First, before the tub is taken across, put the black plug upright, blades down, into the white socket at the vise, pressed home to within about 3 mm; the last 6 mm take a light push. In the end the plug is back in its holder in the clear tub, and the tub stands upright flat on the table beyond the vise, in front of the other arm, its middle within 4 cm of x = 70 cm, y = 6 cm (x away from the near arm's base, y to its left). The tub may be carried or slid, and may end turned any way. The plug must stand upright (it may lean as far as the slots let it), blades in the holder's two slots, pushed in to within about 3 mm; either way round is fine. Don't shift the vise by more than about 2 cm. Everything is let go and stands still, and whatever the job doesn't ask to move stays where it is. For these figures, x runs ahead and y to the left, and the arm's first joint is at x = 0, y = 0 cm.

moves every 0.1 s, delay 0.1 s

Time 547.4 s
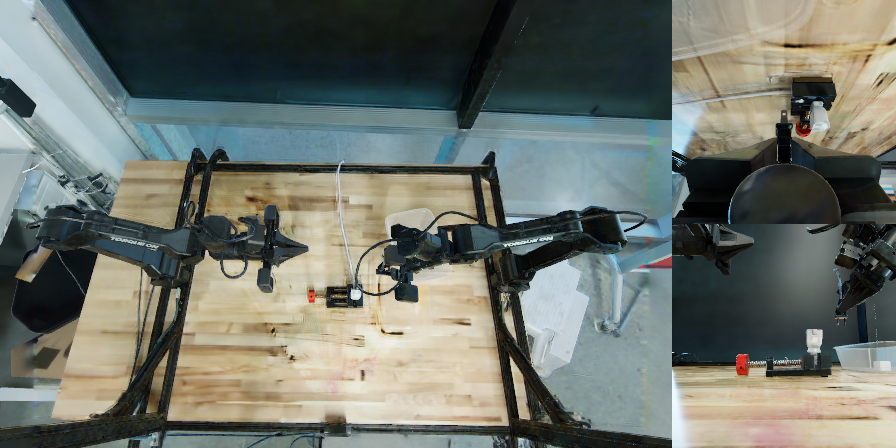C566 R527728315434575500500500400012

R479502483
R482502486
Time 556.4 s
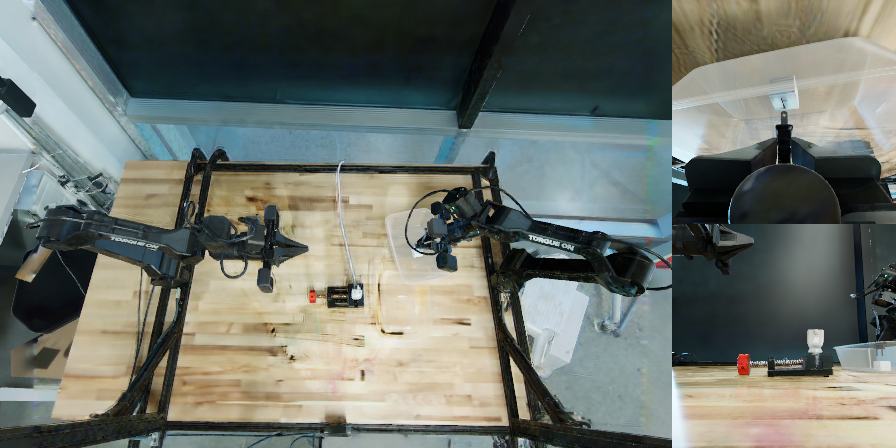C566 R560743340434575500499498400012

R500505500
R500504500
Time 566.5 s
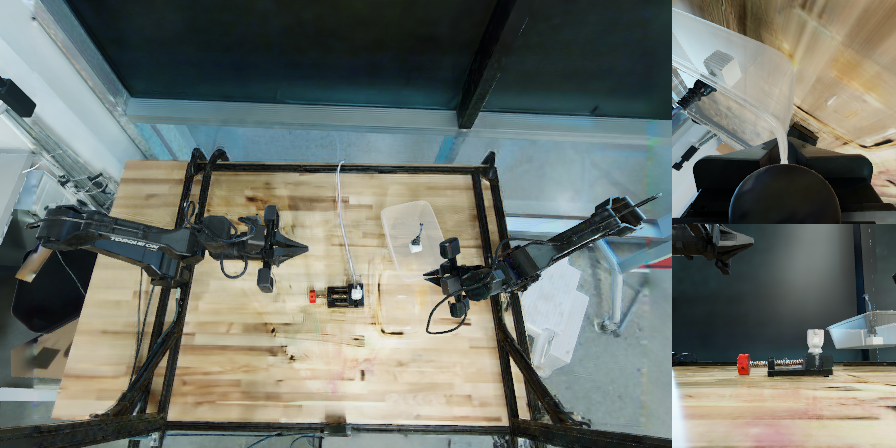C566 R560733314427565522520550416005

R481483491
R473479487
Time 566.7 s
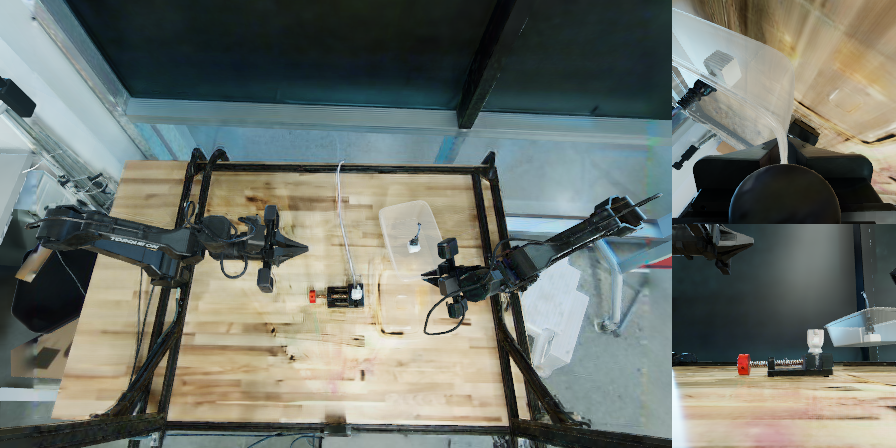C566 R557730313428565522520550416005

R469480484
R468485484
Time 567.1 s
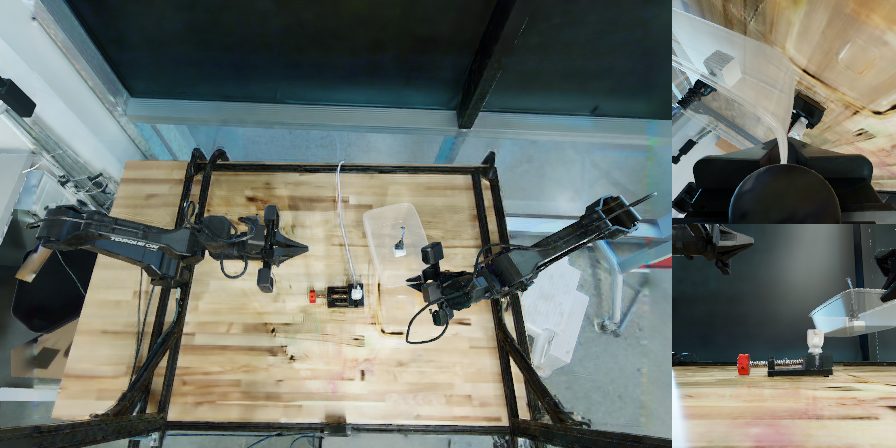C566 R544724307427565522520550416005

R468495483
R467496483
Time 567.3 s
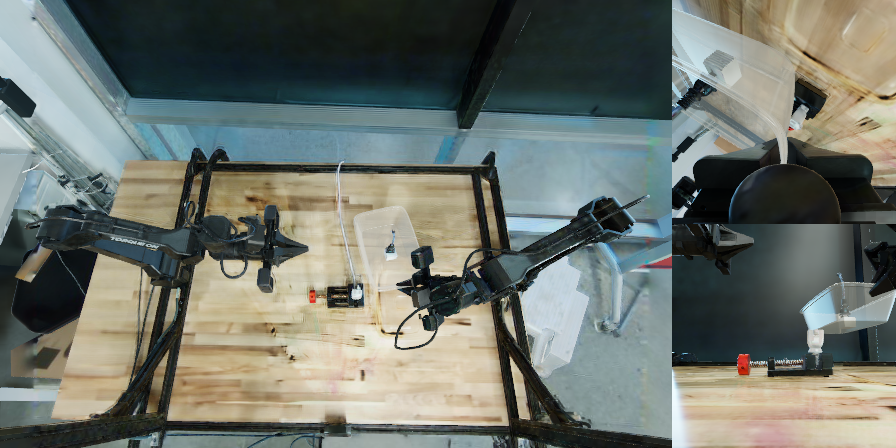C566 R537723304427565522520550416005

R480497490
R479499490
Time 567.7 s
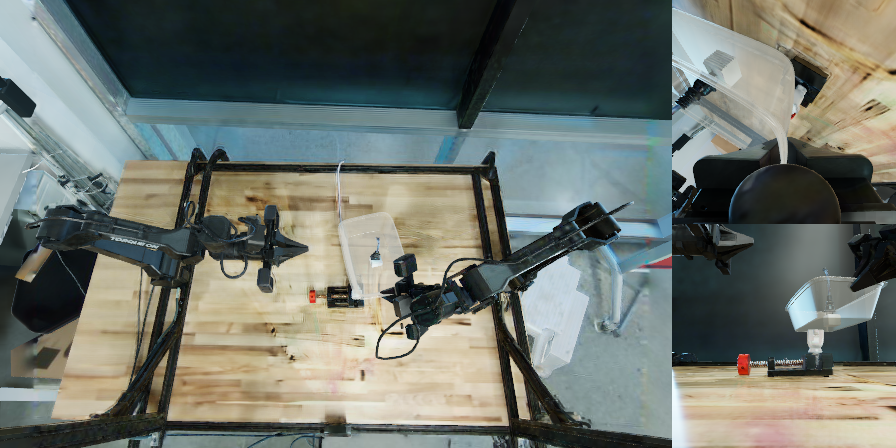C566 R527723299427565521520550416005

R479498489
R479499489500497500496
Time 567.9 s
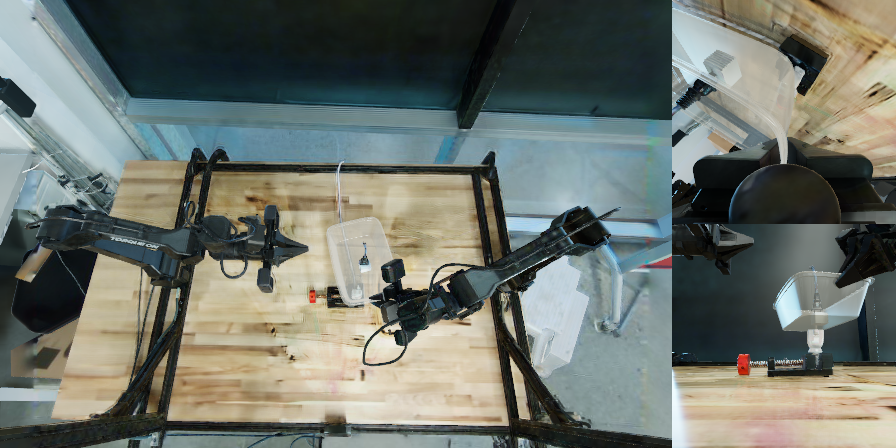C566 R522723296427565520521550416005

R473500486500495500496
R466498483500495501496
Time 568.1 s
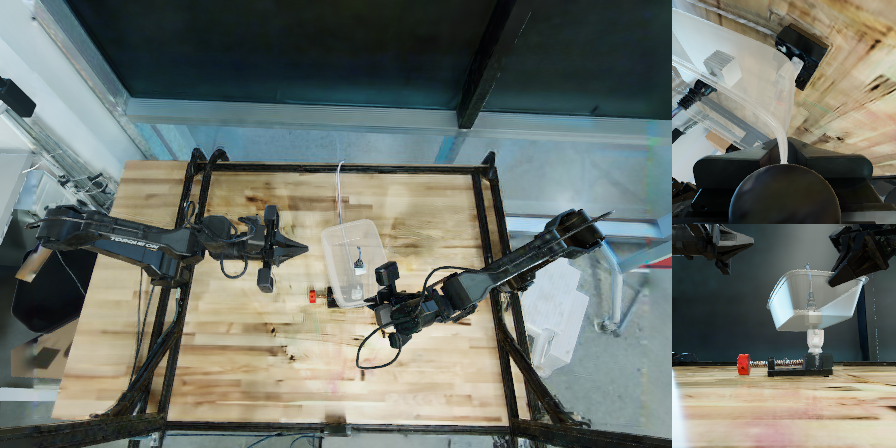C566 R517723293427566518524550417005

R478499489
R478500489500497500496
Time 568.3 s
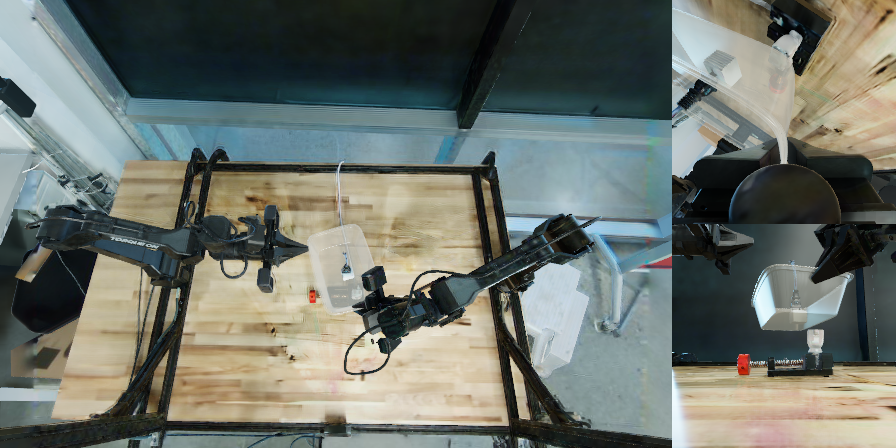C566 R512723291426565517526550417005

R472502487500496500496
R466503484500495500496
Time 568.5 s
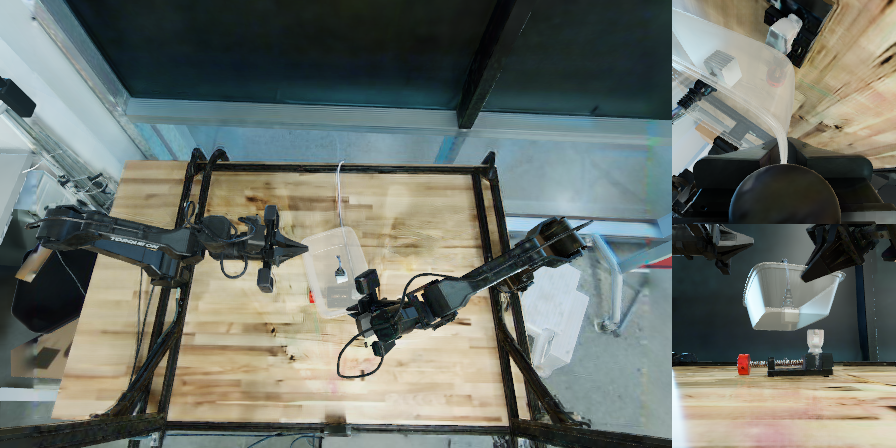C566 R507724288426566514528550418005

R480502490500497500496
R479505491500497500496
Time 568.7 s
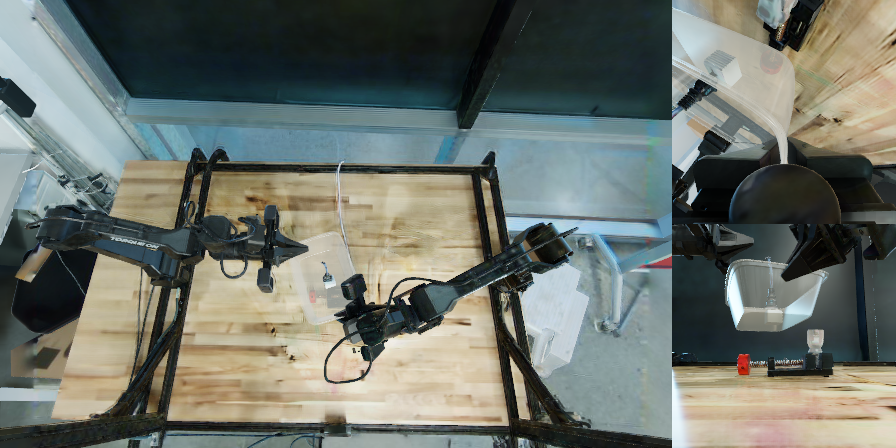C566 R502725286426566513531550419005

R472508490500496500496
R467510487500495500496
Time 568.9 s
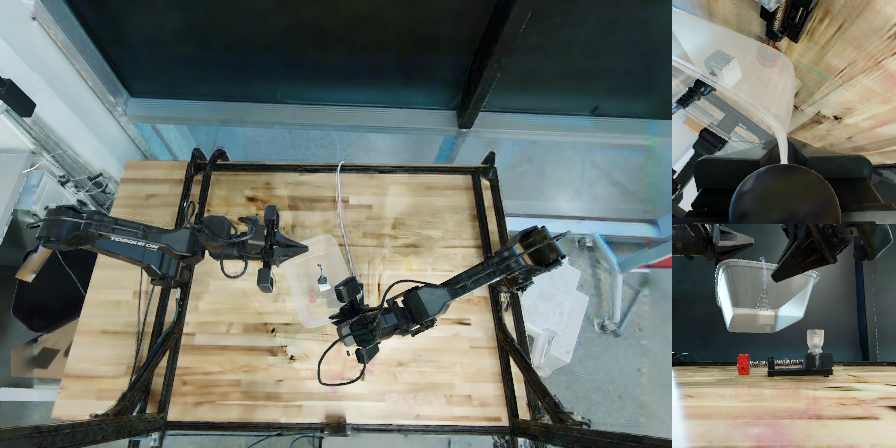C566 R496727284426566511533550419005

R480506491500497500496
R479507493500497501496
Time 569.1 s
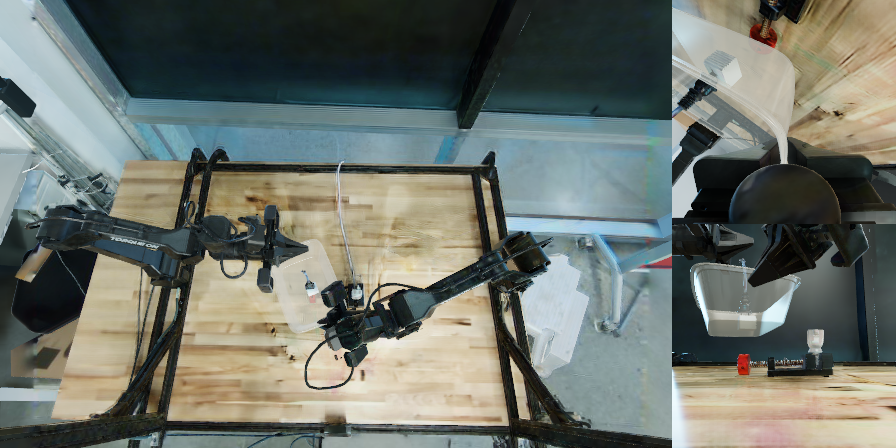C566 R491729283426566509535550420005

R472510491500496501496
R467513490500495500496
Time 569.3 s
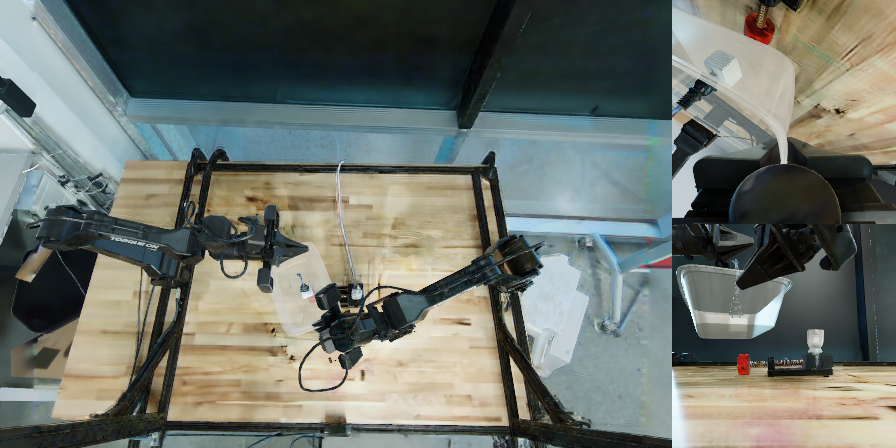C566 R486731281425566507536550421005

R466512491499495500496
R466512494500496500496
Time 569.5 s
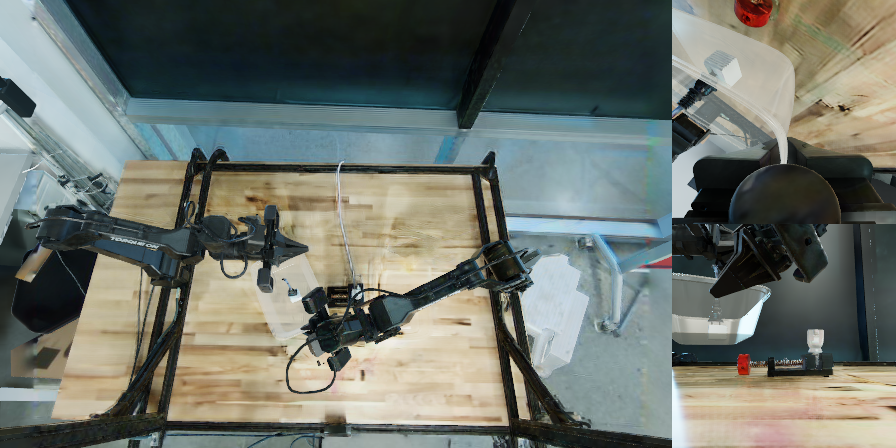C566 R480734280425566505539549422005

R470512495500497500496
R471513498500498500496
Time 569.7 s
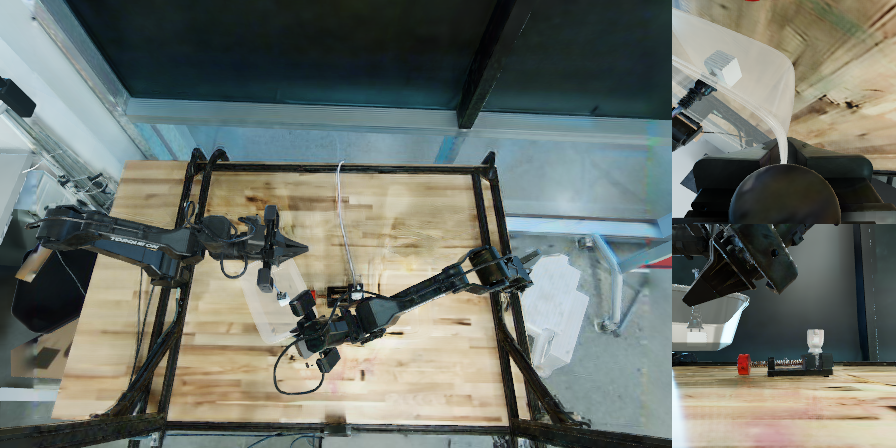C566 R473737279426567503541549423005

R473513499
R477512500500498500496
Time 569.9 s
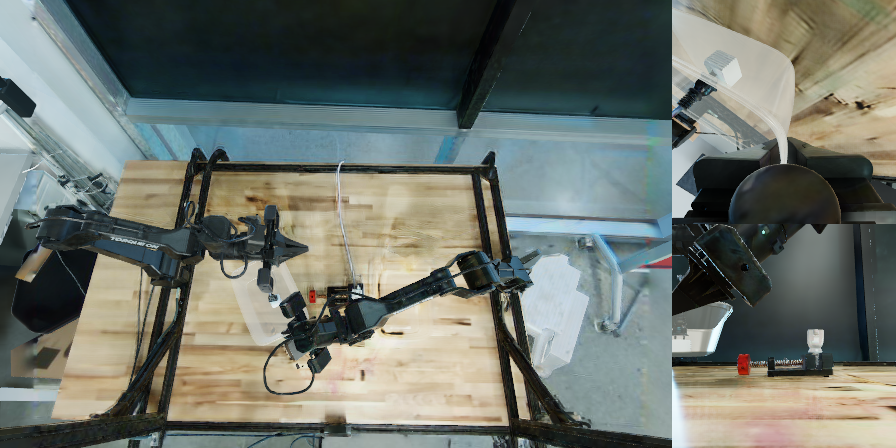C566 R468740279426567502542549423005

R482511501
R486510502
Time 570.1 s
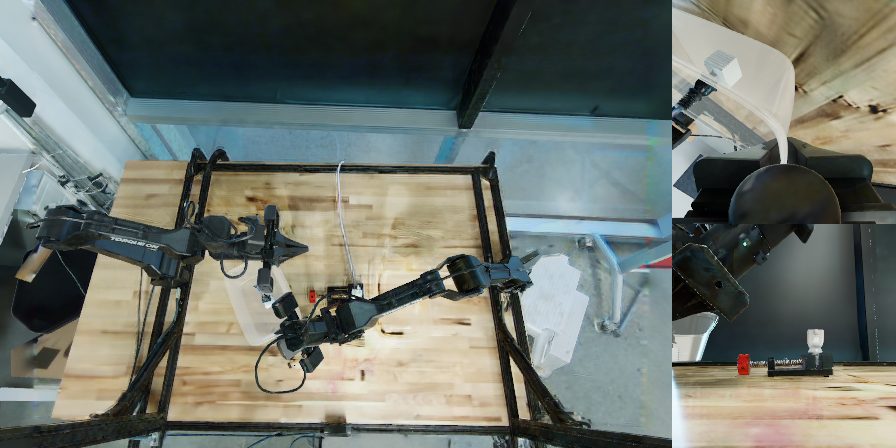C566 R464743279426567501543549424005

R489508501
R492507501
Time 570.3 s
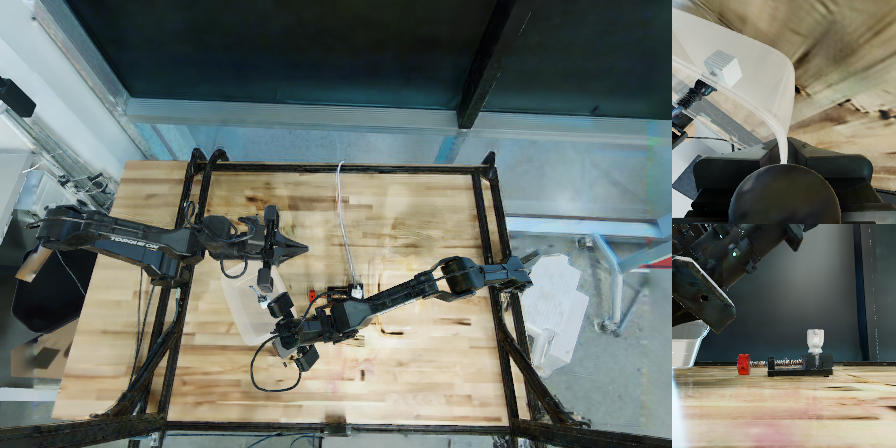C566 R462745280426567502542549424005

R495503500
R497503500
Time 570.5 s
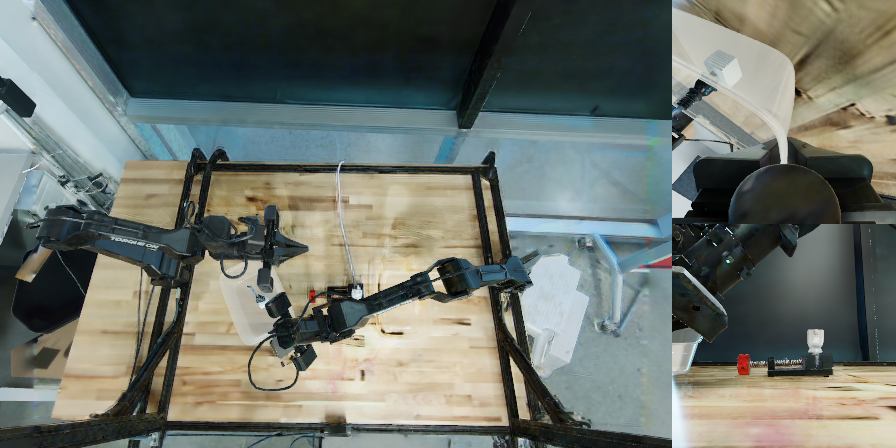C566 R461746280426567502542549424005

R497505500
R497506501
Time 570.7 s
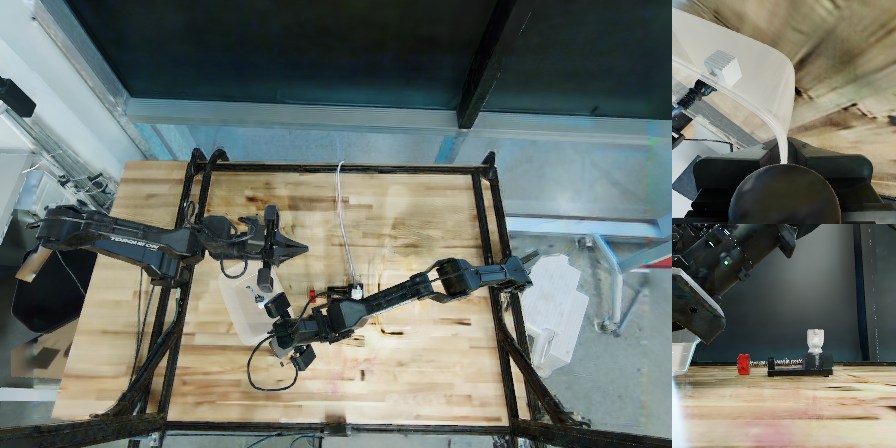C566 R461746280425567501542549424005

R498506500
R498505500
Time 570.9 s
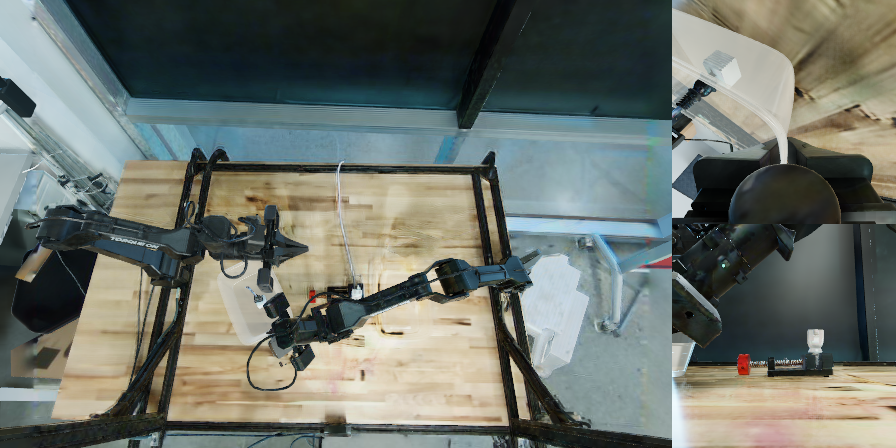C566 R460747280425566502542549424005

R499505500
R500505500
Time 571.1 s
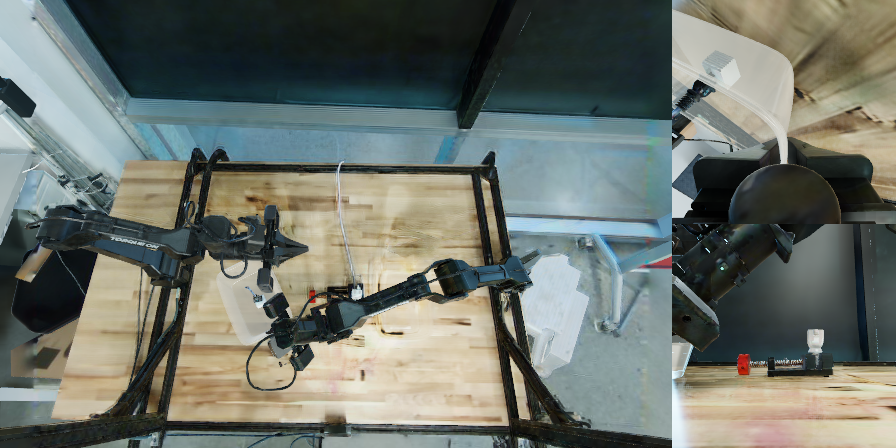C566 R460747280425566502542549424005

R501505500
R501505500
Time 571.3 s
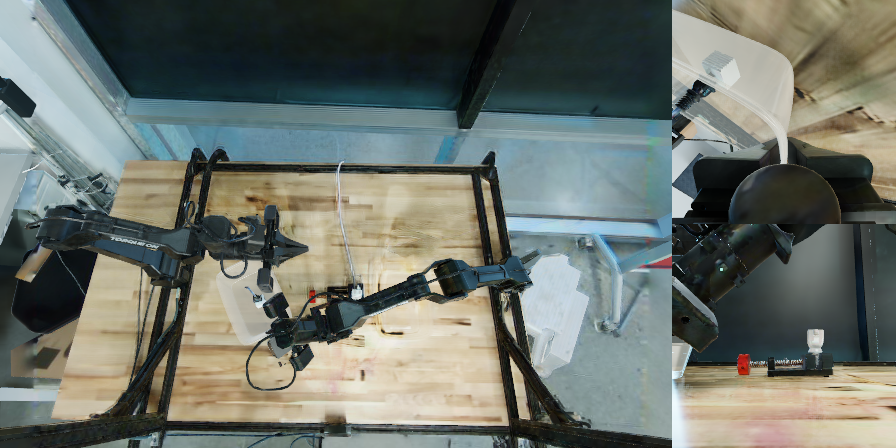C566 R459747280425566501542549424005

R501504500
R501504500
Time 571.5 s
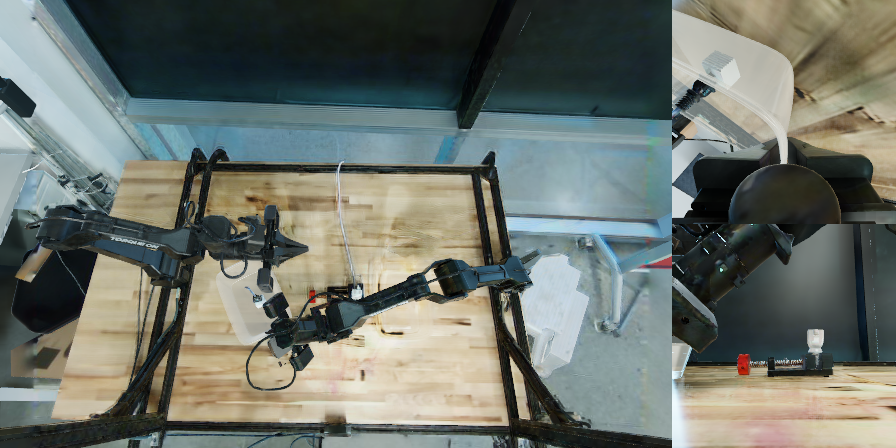C566 R459747280425566501542550424005

R501504500
R501503500
R501502500
R501503500
hold
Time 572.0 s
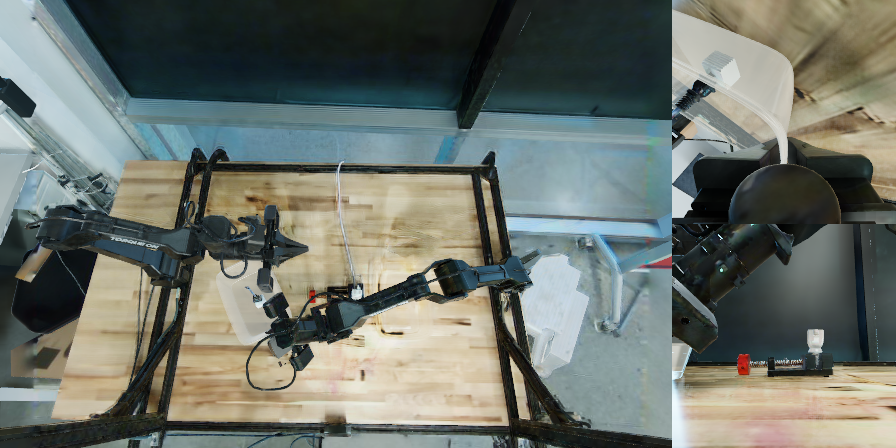C566 R459747280425566501542550424005

hold
R500501500500500500526
R500501500500500500526
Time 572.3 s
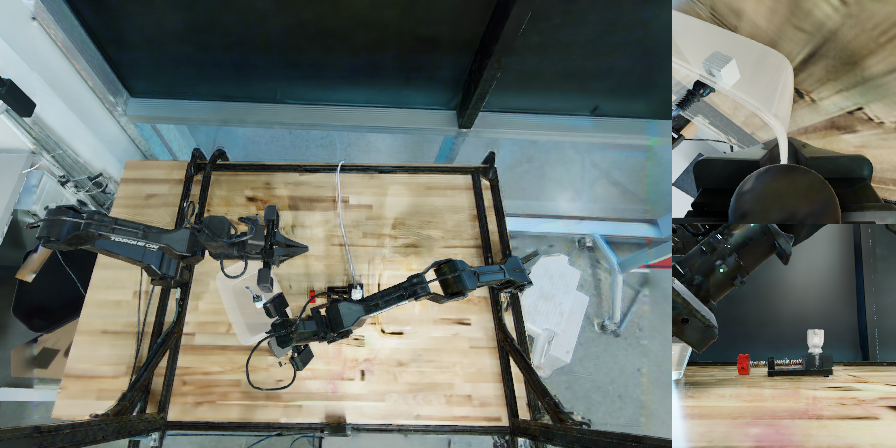C566 R460748280425566502542549424010

R500501500500500500520
R498493500
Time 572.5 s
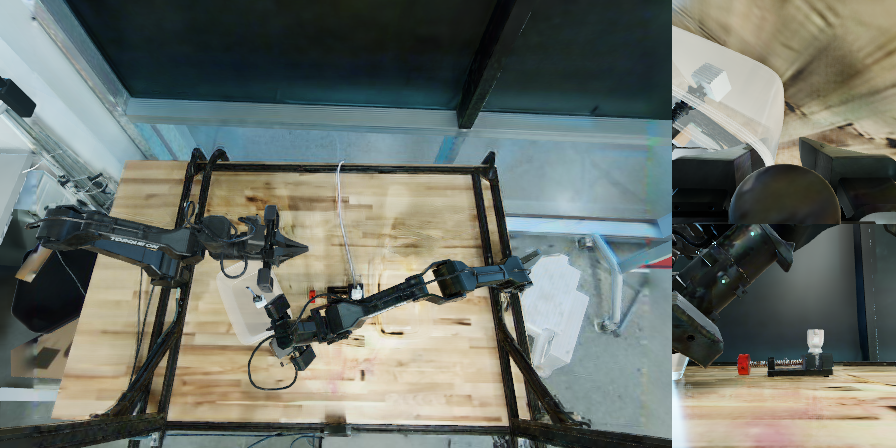C566 R461751280427568501543549424029

R498494499
R499497500
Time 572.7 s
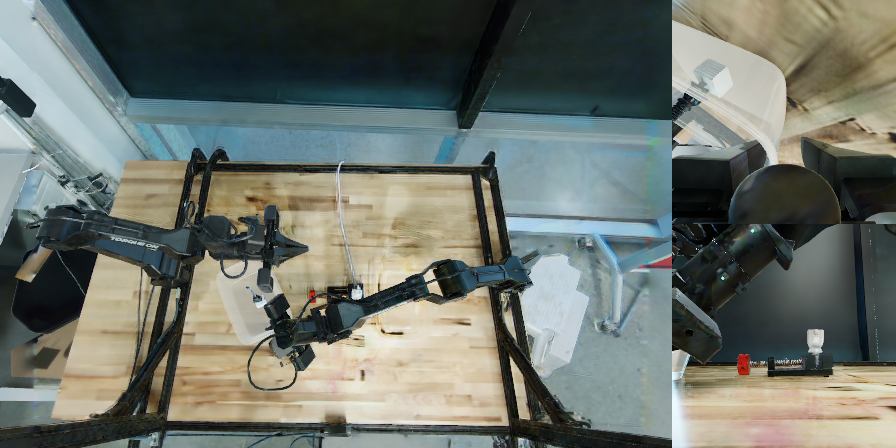C566 R460750280426567501543549424030

R500498500
R503496500
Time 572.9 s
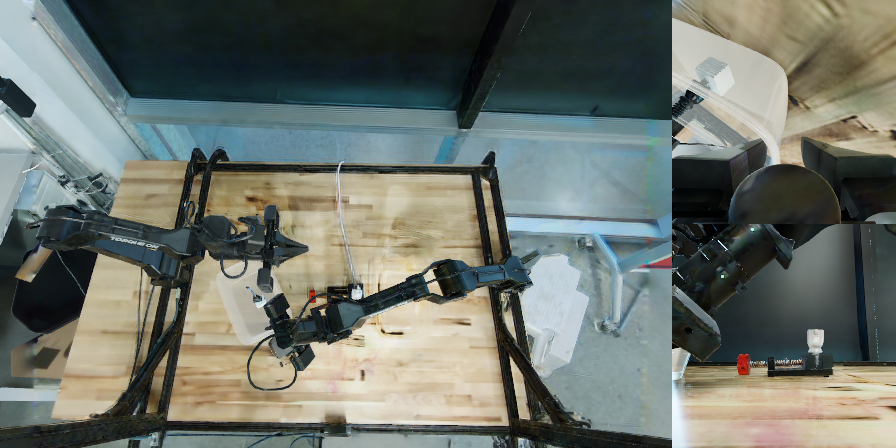C566 R460749280426567501543549424030

R505495500
R511491500
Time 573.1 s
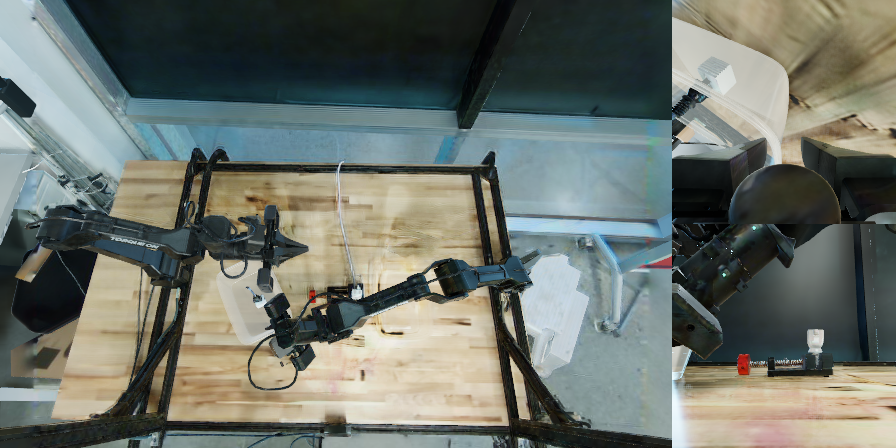C566 R461748280425567501543549424030

R515487499
R520484499
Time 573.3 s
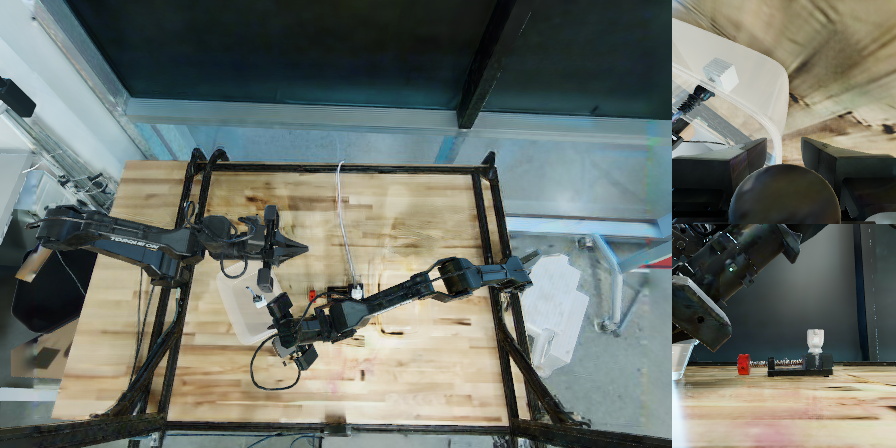C566 R464746280426567501543549424030

R522481500
R521482500
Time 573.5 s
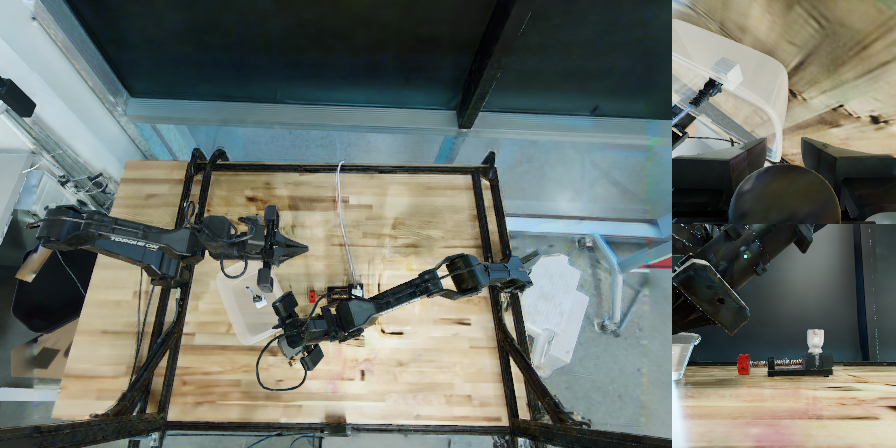C566 R468742280425567501542549424030

R519484500
R514490501
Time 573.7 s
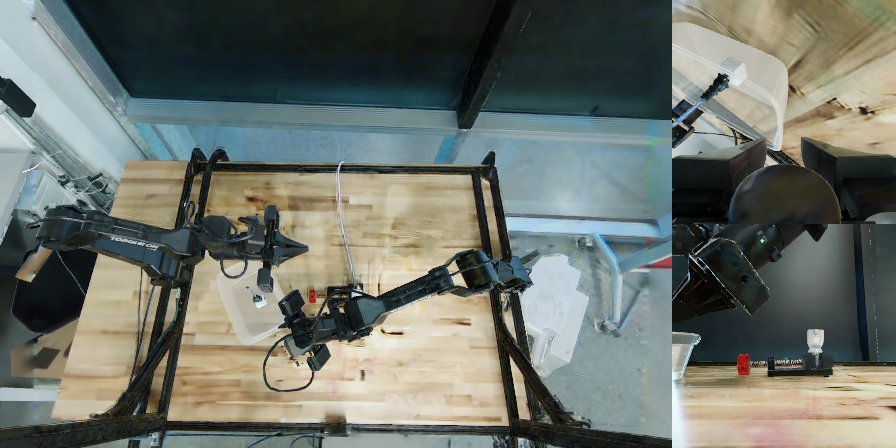C566 R472738280425566501542549424030

R509494501
R504497500
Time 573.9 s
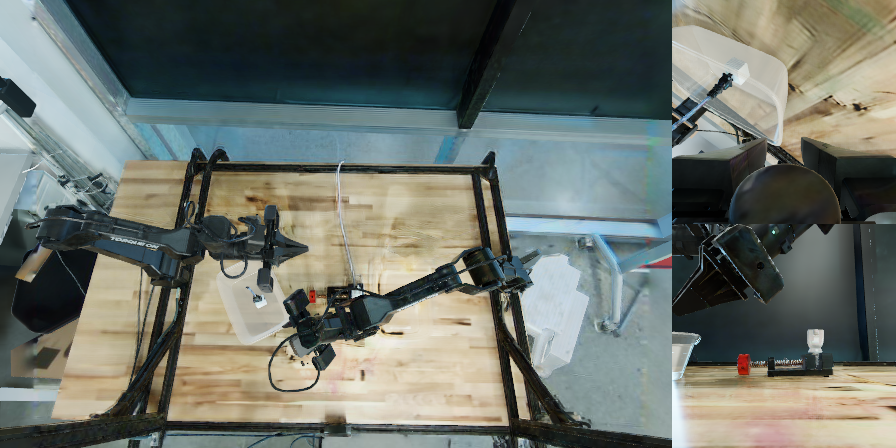C566 R474737280425566501542549424030

hold
hold
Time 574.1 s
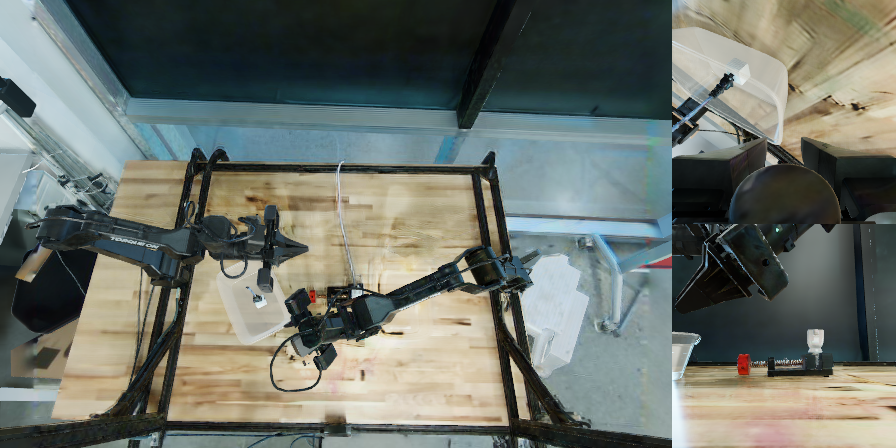C566 R474736280425566501542549424030

hold
hold
